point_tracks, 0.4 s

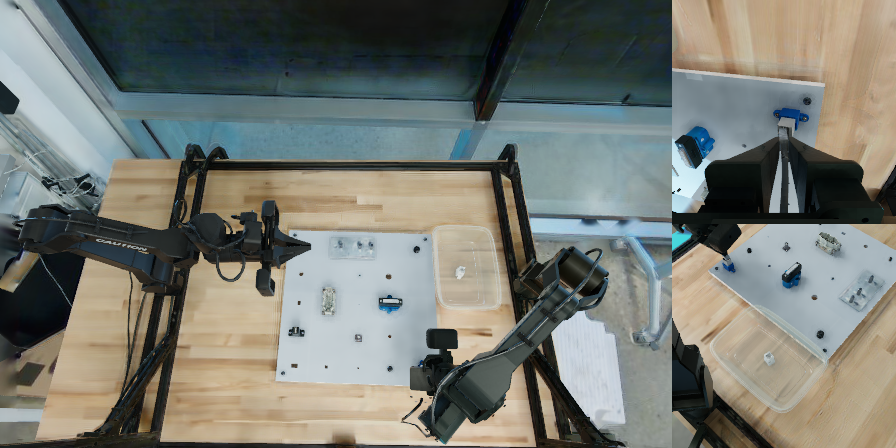R 204 321 897, -20 18 96, -3 98 -19, 8. Camera 1038, -1 -42 -91
0: (455.2, 380.8, 0.781)
1: (428.9, 363.7, 0.899)
2: (429.1, 377.2, 0.894)

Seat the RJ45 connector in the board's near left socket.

0: (453.7, 377.6, 0.783)
1: (430.4, 366.4, 0.900)
2: (430.7, 376.1, 0.895)
